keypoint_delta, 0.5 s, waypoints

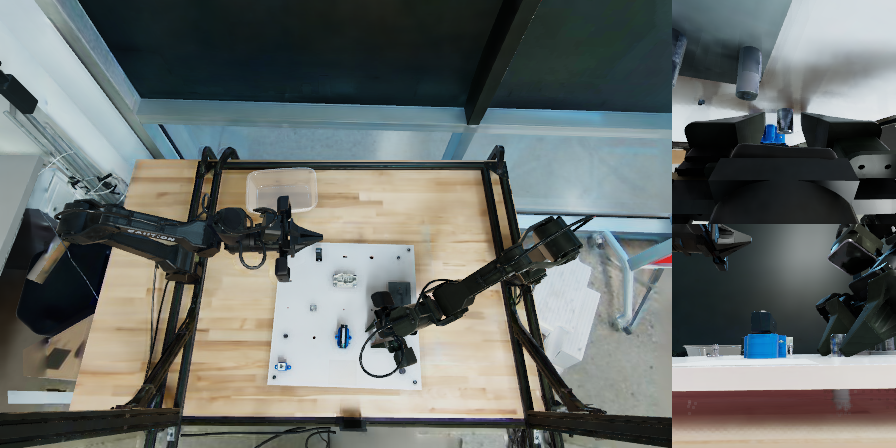R 89 1007 145, -68 70 -23, 31 0 -95, 36. Camera 1046, 0 91 42, 100 0 0

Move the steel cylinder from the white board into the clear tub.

R501492502512501466490501534
